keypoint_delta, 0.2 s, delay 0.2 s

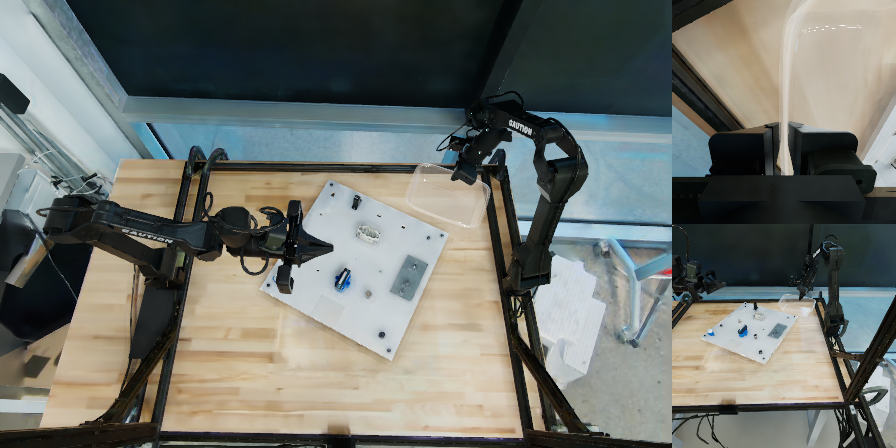R 351 972 617, -36 92 -18, -38 -32 -87, 5. Camera 1023, 0 90 43, 100 0 0

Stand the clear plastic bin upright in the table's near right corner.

R501501499512510526488491473
